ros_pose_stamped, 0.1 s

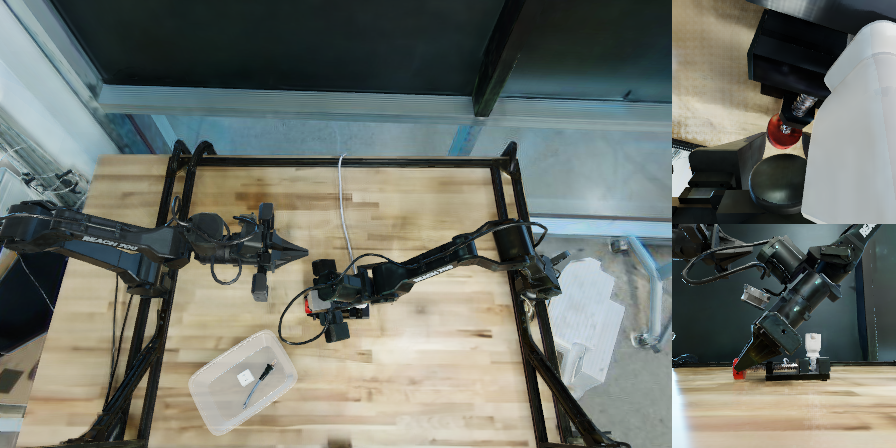R 536 50 30, 69 1 -72, -20 96 -18, 37. Camera 478 305 1039, 0 -42 -91, -100 -1 0
pose: {position: {x: 0.5362, y: 0.0503, z: 0.0301}, orientation: {x: -0.128, y: 0.919, z: -0.047, w: 0.370}}
gripper: {position: 0.0369}

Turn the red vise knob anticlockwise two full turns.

pose: {position: {x: 0.5355, y: 0.0500, z: 0.0294}, orientation: {x: 0.072, y: 0.924, z: 0.038, w: 0.373}}
gripper: {position: 0.0277}
